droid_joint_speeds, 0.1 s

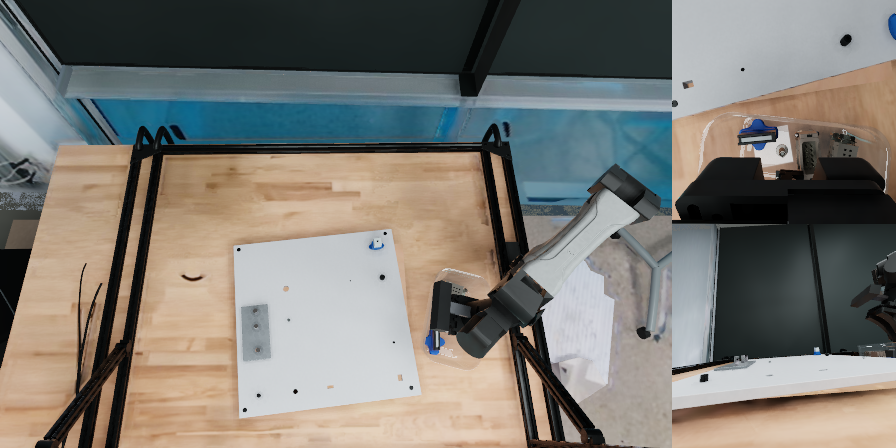R joints 42 69 42 -53 17 49, 151 111 62, 33 -11 -94, -16 -98 5, 13. Camera 446 308 1057, -2 -40 -92, -100 1 1

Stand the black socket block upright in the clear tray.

[0.01, 0.00, 0.00, 0.00, 0.02, -0.02, 1.00]
